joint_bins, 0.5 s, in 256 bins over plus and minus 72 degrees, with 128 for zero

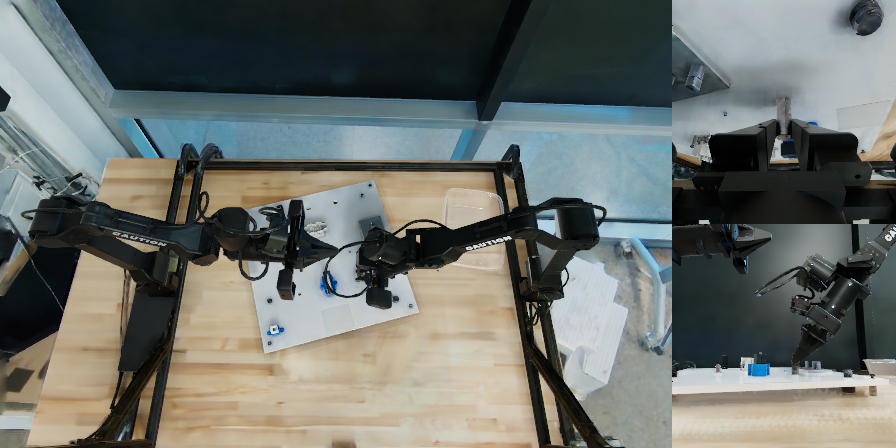R joints -3 102 55 -6 -1 0, 428 -20 62, 59 -2 -81, 5 100 1, 16. Camera 480 305 1043, 1 -43 -91, -100 -2 0

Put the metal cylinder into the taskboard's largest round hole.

128 131 128 130 128 128 0
